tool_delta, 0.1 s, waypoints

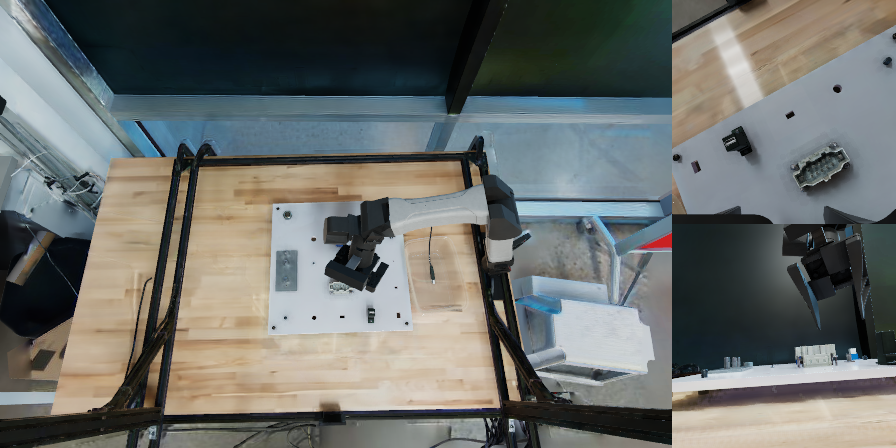R 56 969 268, -14 86 -49, -89 11 44, 72. Camera 1078, -1 92 39, 100 1 0

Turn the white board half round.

R510516525511502471501
